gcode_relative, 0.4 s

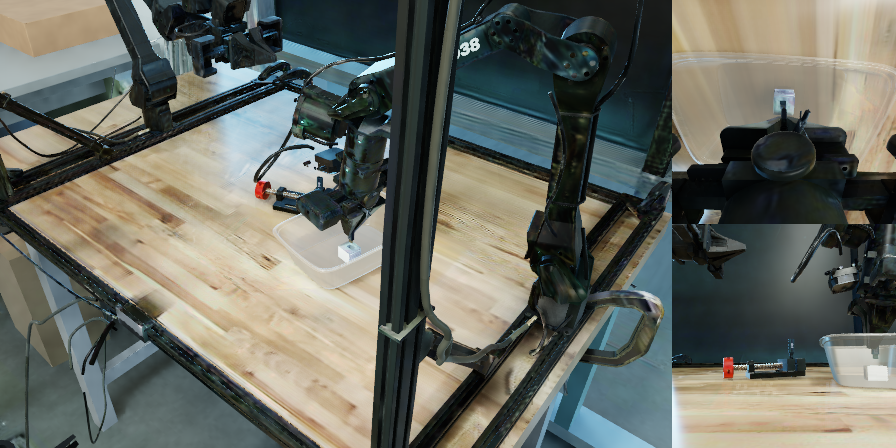R 312 72 61, 17 -1 -99, 14 99 1, 6. Camera -154 655 601, 53 -62 -58, -76 -65 0

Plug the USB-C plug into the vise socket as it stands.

G91 G1 X-0.4 Y0.1 Z-2.2 A0.0 B0.1 C0.1 S0.0
